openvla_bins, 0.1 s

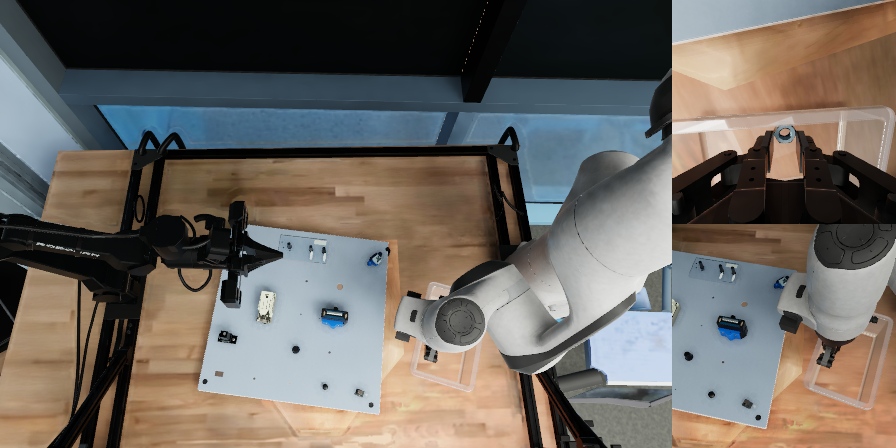R 207 224 1000, 8 25 96, 30 -93 22, 21. Camera 1070, 1 -40 -92

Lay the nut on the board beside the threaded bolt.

119 132 114 125 126 128 0
